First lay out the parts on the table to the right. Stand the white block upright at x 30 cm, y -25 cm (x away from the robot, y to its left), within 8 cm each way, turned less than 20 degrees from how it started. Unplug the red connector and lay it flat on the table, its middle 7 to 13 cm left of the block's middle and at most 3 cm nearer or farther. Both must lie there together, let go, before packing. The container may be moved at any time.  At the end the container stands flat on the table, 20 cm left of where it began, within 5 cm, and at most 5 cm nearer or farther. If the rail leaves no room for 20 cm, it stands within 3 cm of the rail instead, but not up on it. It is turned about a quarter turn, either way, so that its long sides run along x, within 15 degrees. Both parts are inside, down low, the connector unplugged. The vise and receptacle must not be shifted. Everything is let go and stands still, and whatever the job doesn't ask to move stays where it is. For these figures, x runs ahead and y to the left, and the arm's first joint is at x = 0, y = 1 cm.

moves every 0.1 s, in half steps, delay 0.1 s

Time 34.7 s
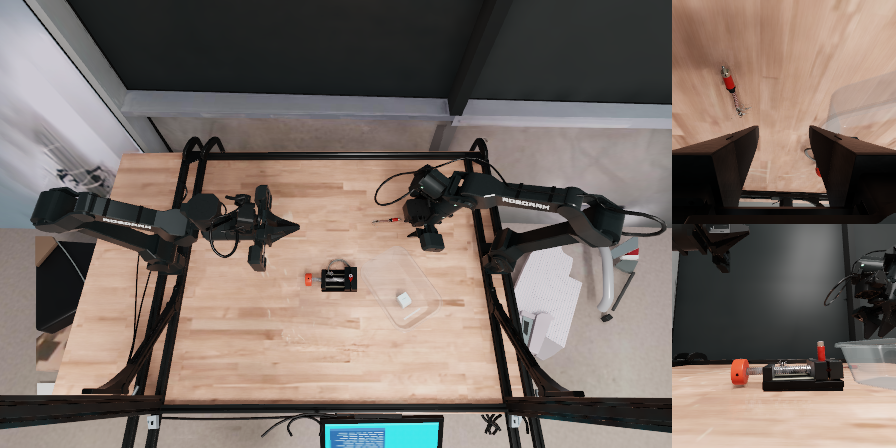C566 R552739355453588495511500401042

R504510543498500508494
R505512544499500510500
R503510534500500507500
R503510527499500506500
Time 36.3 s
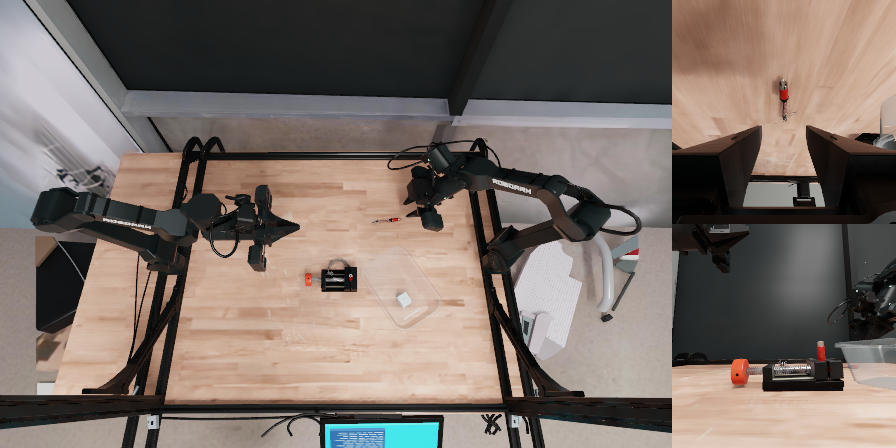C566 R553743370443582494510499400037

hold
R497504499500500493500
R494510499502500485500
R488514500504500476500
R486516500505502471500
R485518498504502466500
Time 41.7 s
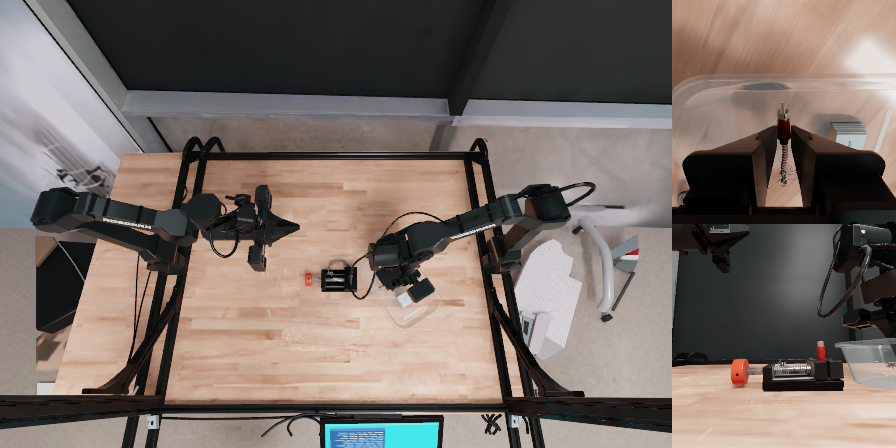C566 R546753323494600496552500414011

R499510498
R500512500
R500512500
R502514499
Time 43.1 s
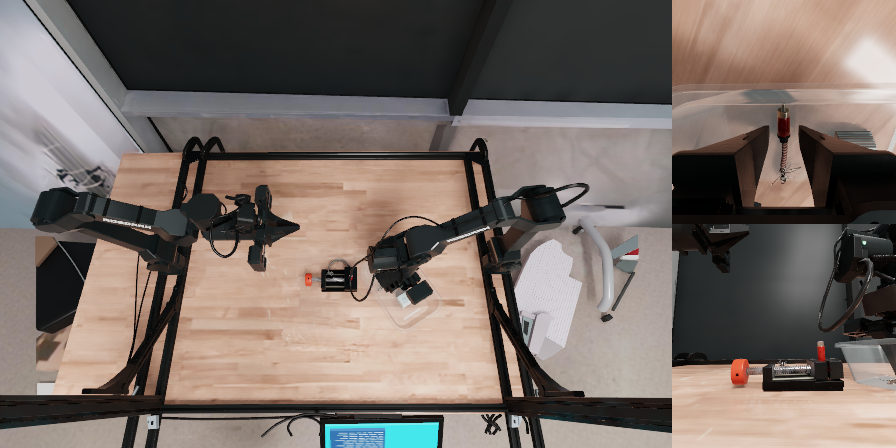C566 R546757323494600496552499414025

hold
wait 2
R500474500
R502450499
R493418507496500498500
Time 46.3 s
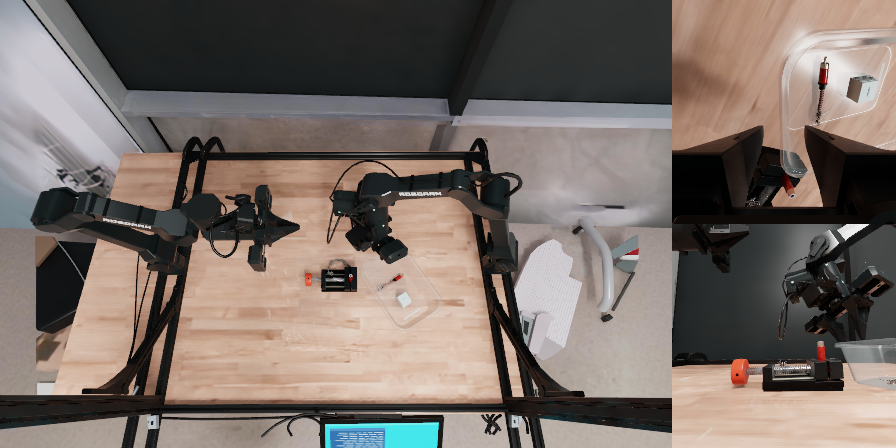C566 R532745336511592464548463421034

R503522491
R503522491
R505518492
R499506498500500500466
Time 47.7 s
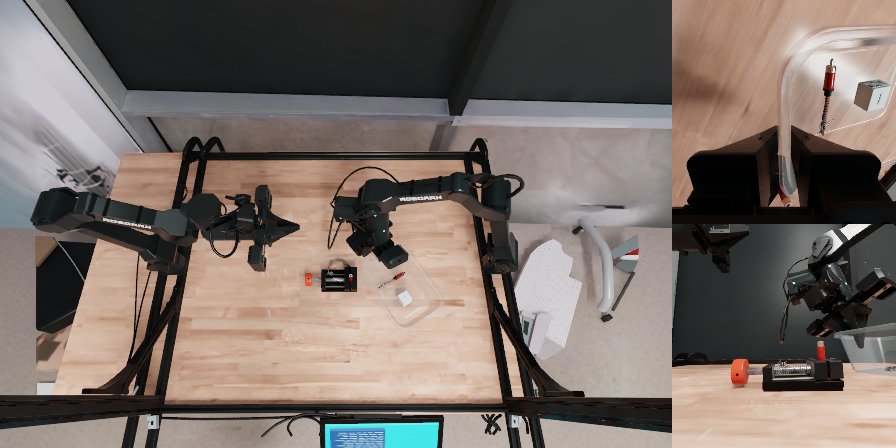C566 R533746334511592463548463420007

R502494499
hold
hold
R507500496499508498494
R511500491499516498494
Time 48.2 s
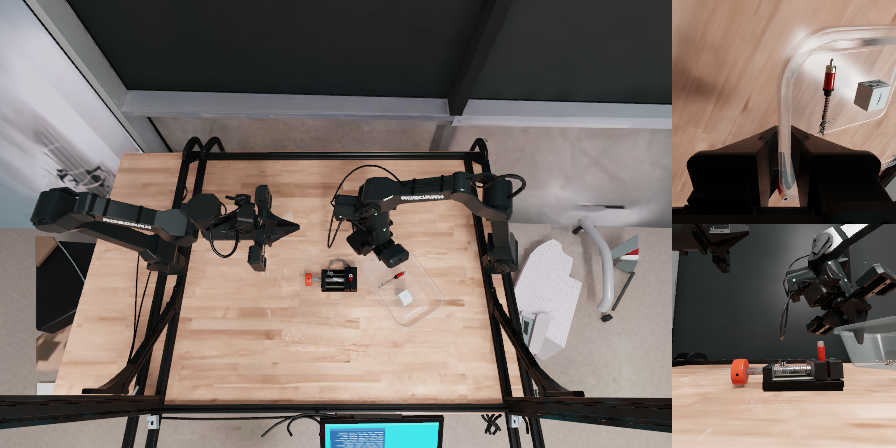C566 R533744333511592463547463420007

R521500484500526500494
R526500481500534500494
R530498476498540501494
R529498474497542499494
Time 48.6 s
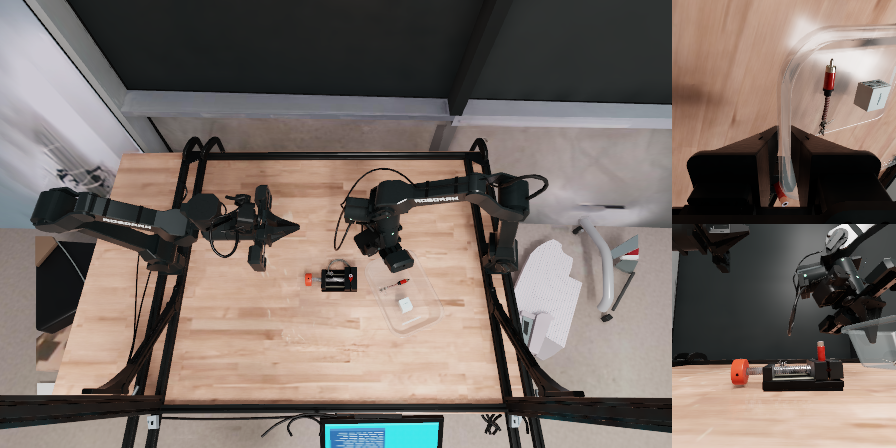C566 R538744330503593462528463411007

R530500473497540499494
R531500471499540498494
R531500471500542500494
R532500468500542500494
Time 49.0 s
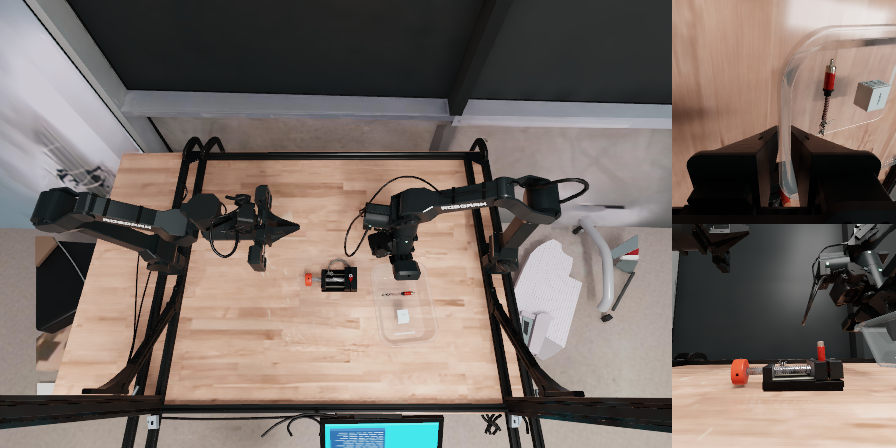C566 R545744324492592463502463407007

R531502466497540499494
R529502464497540499494
R529500460499542498494
R528500458500540500494
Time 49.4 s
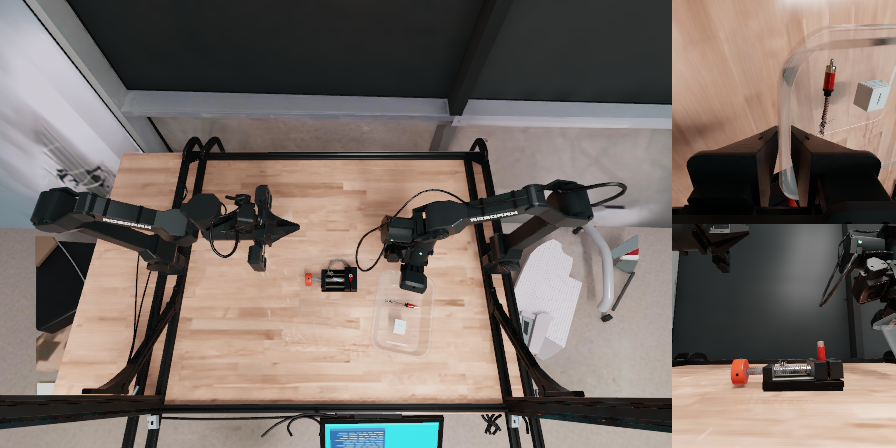C566 R550744318483592466479462410007

R527500457498542501494
R526500455498542501494
R525500451499540498494
R525502451499542498494
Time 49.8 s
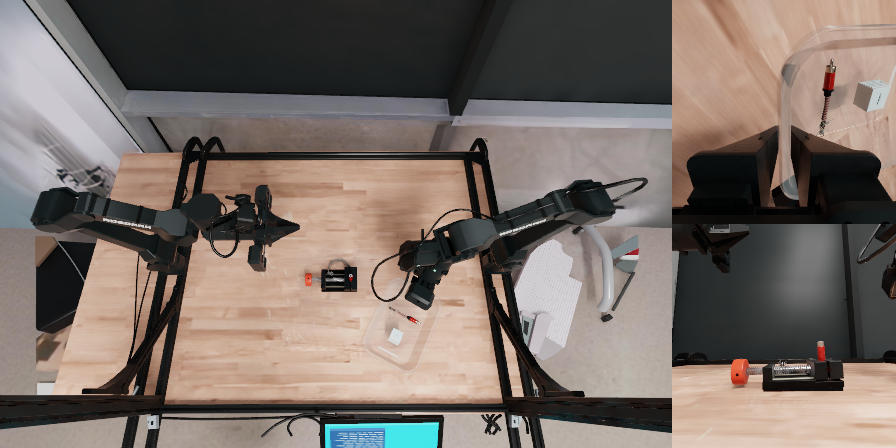C566 R555744308474592472454463419007

R523500450500540500494
R521500448500540500494
R518498443497542499494
R517498441497542499494
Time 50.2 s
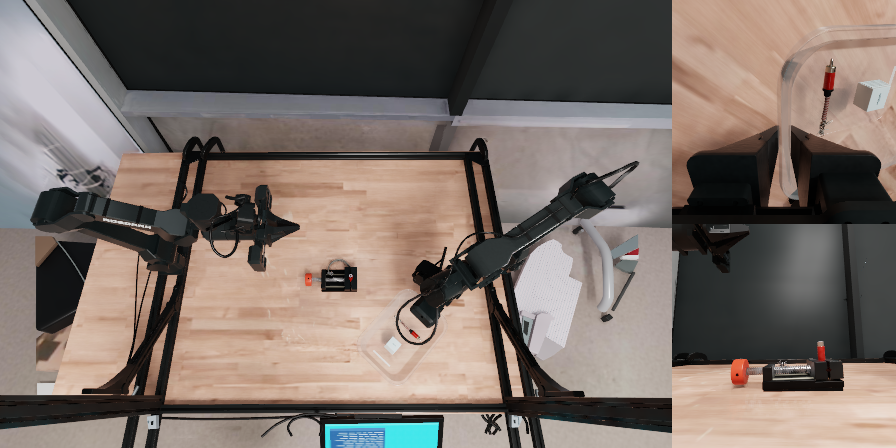C566 R560744298467593481434463435007

R514500441497542499494
R514500441500540500494
R511502439499542498494
R508504438499542498494
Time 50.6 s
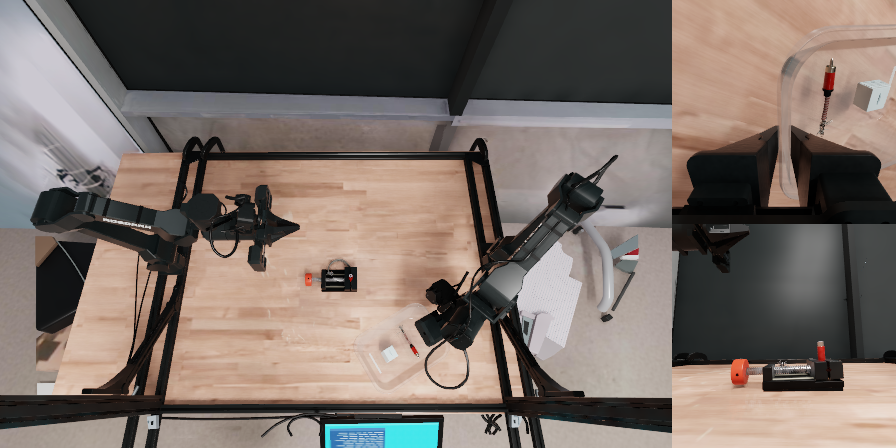C566 R563744286463593491418463456007

R505506437498542501494
R503506441500538500494
R501504461500524500494
R499506469500520500494
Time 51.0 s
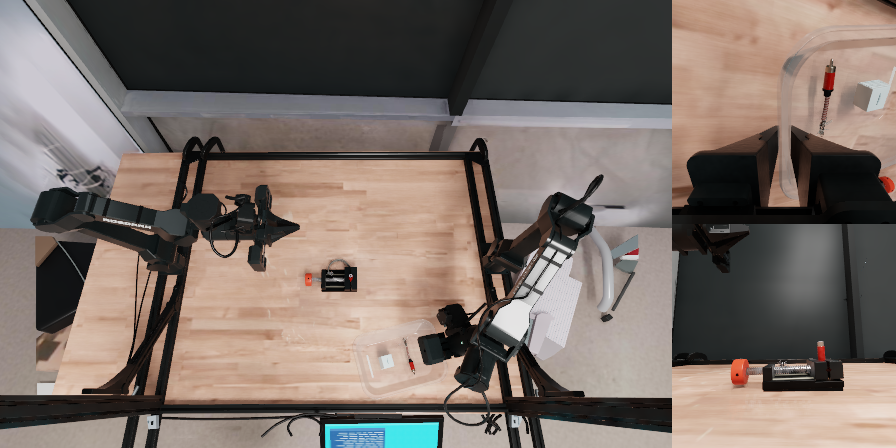C566 R564745274462592501409463480007

R501508471500518500494
R501506471500520500494
R501506476500516500494
R500502486500508500494
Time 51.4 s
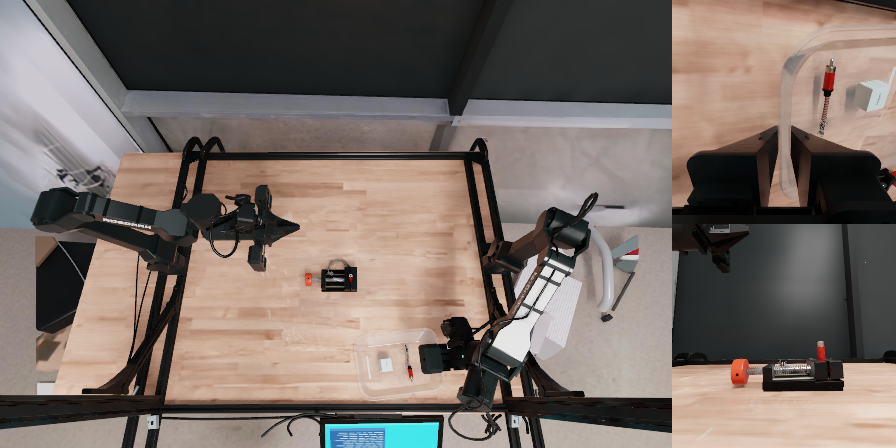C566 R564746269462592506408463491007

R499506491498506501494
R498510494
R500512493500504500494
R500510493500504500494
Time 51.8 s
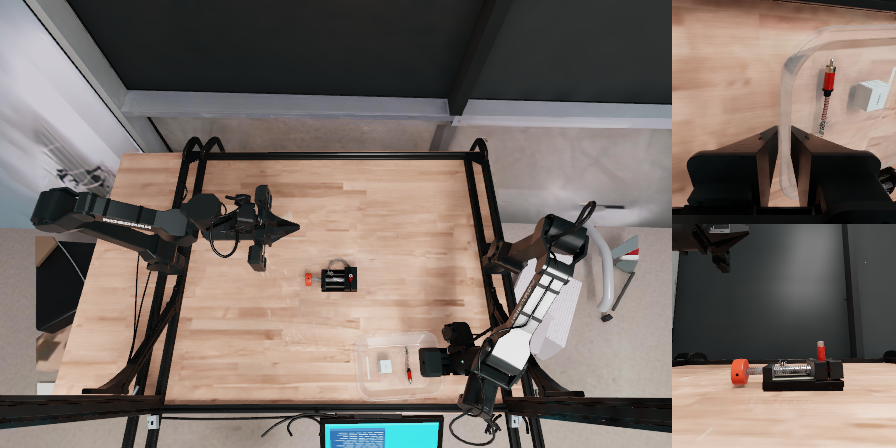C566 R564748266462592507407463495007

R498508494
R498510494500506500494
R500506496
hold
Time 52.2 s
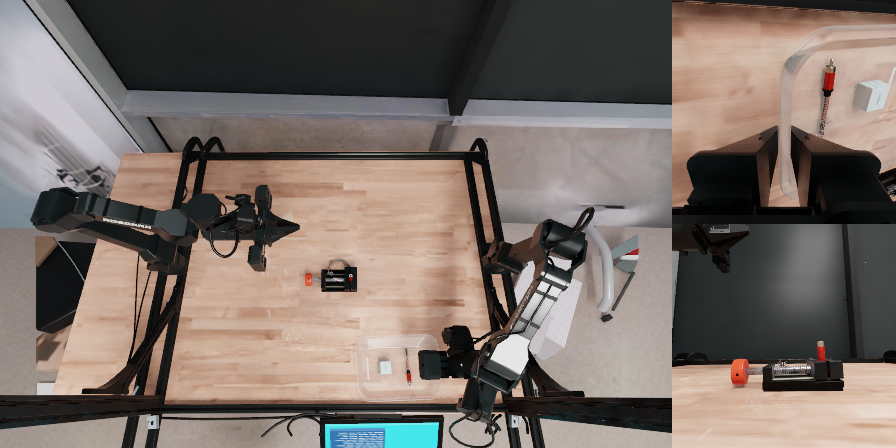C566 R564750265463592508407463497007

hold
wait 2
R499500498500500500529
R497500499500500500529
R500500500500498500523
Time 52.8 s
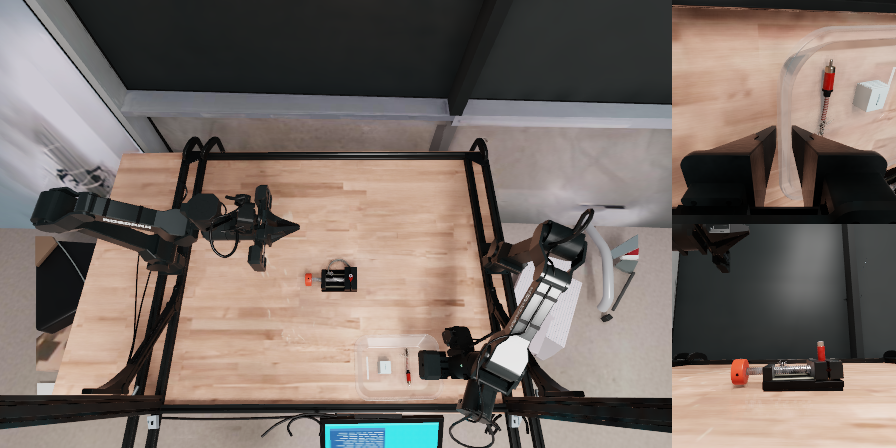C566 R564750265462592508407463498030

R501500502500500500505
hold
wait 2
R509478499
R519456497
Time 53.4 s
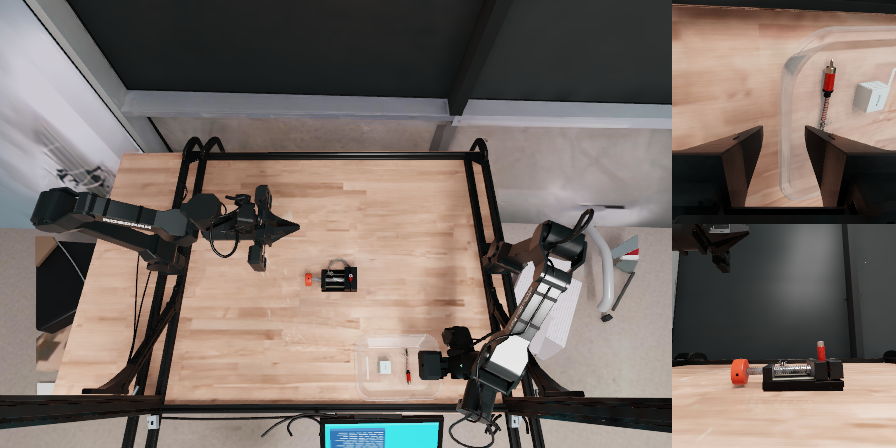C566 R564750265462592508407462498035

R523424502
R521406510
R511420514
R504444514
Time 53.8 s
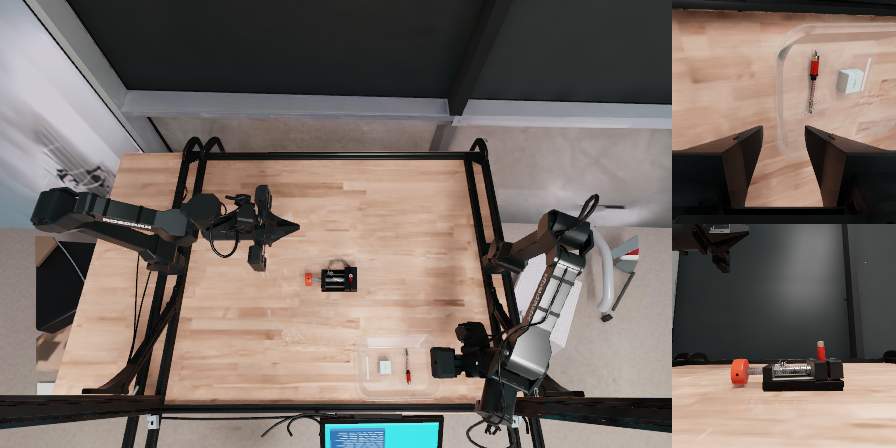C566 R569733267463592509407463497035

R498474508
R499490503
hold
hold
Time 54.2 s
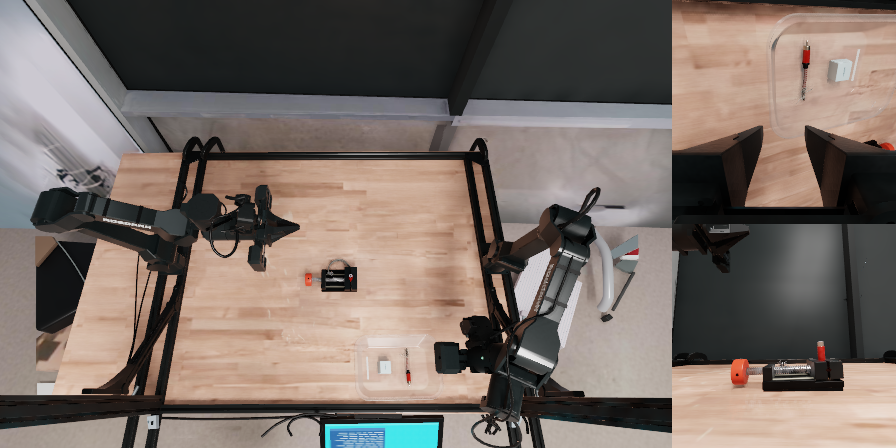C566 R568730267462592508407462498035

hold
hold
hold
hold
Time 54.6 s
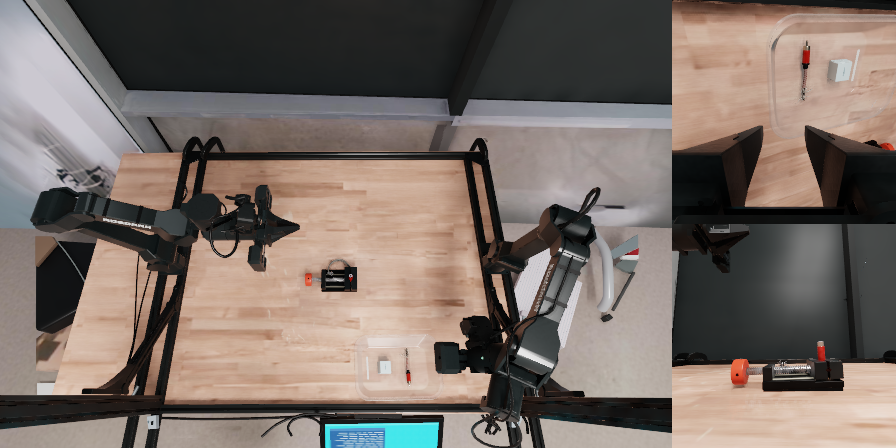C566 R568730267462592508407462498035

hold
hold
hold
hold
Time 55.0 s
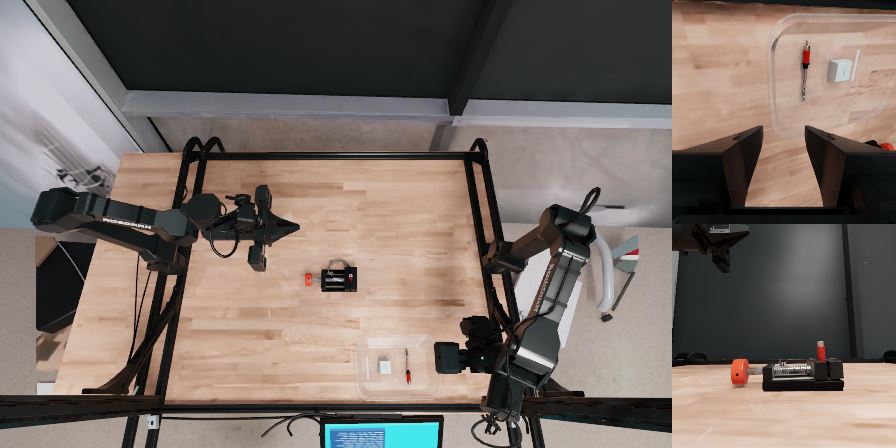C566 R568730267462592508407462498035

hold
hold
hold
hold
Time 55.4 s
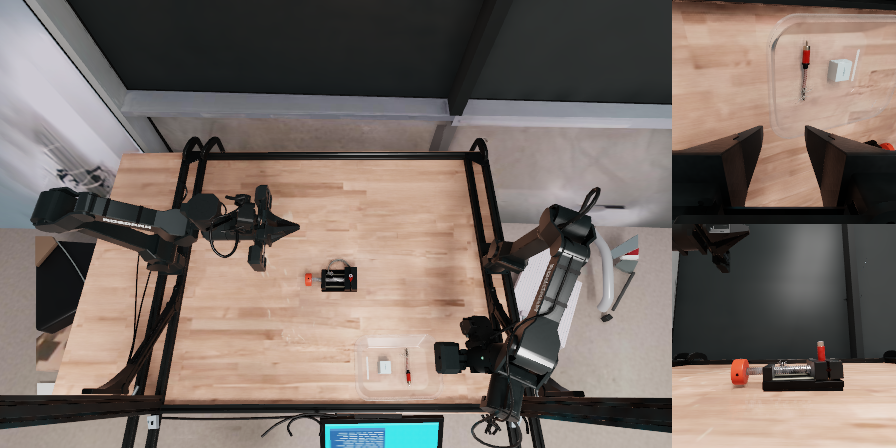C566 R568730267462592508407462498035

done
